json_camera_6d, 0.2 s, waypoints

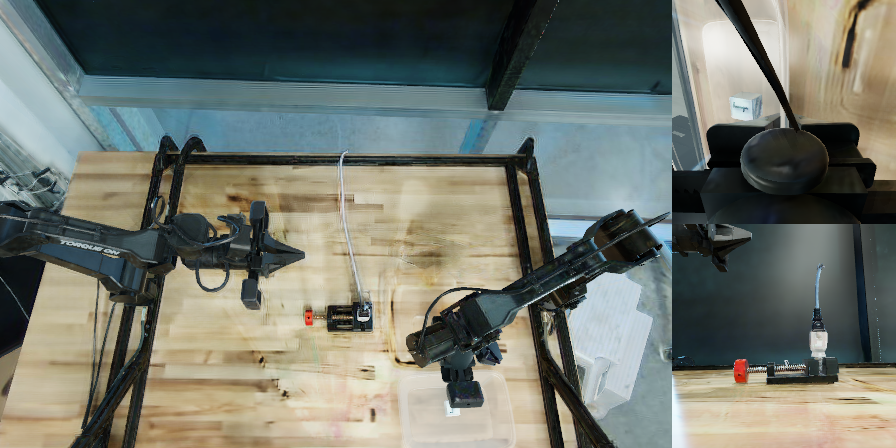R 229 312 937, 1 74 68, -4 -68 74, 2. Camera 1040, 0 -42 -91
{"arm": {"position": [0.229, 0.312, 0.937], "rotation": [-0.999, 0.034, -0.023, -0.040, -0.676, 0.736], "gripper": 0.002}}

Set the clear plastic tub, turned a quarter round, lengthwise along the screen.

{"arm": {"position": [0.228, 0.317, 0.942], "rotation": [-0.998, 0.047, -0.029, -0.053, -0.675, 0.736], "gripper": 0.000}}
